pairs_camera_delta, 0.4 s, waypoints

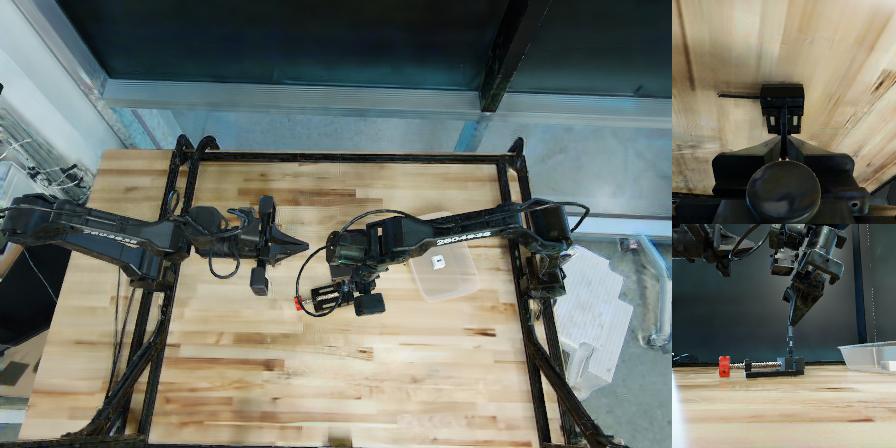R 31 132 957, -34 45 83, 20 89 -41, 7. Camera 1029, -1 -42 -91

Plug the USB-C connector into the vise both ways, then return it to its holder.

position x=+2 y=-5 z=-10 rotation rx=+0.0 ry=+0.5 rz=-0.2 grip=-7
